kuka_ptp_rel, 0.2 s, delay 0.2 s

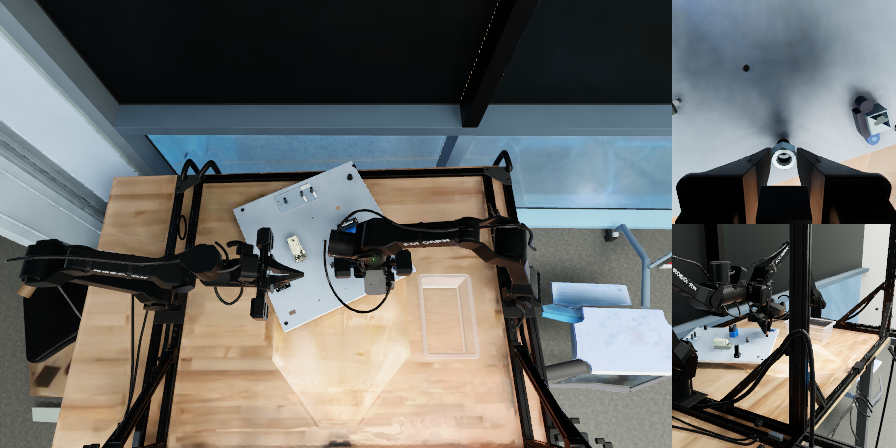R joints -9 116 87 -61 -3 -101, 374 -53 57, 0 5 -100, -100 -3 0, 20. Camera 433 229 1079, 3 -38 -92, -100 0 -3

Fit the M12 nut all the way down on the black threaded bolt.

PTP_REL {A1 0.12, A2 0.42, A3 -0.57, A4 0.96, A5 0.01, A6 0.13}
GRIP(0.0)
